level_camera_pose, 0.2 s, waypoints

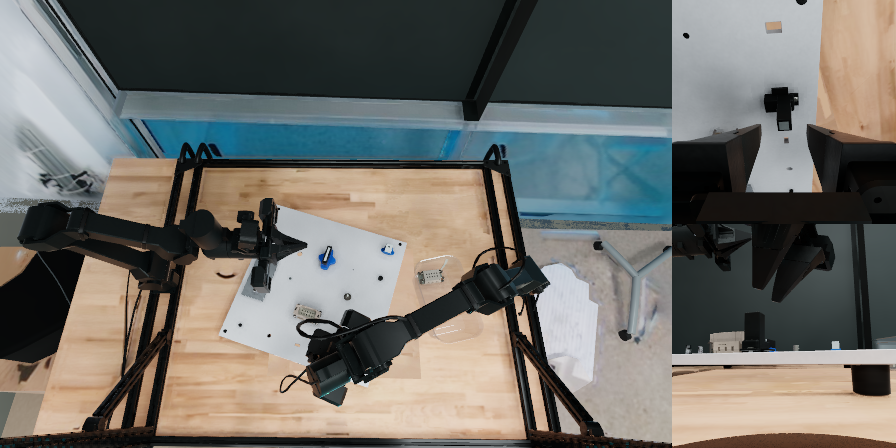R -7 930 111, -32 94 13, -38 0 -93, 36. Camera 1027, 0 91 42, 100 0 0
R498732278468594513462500407036

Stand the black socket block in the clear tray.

R498733278468594513463500407036
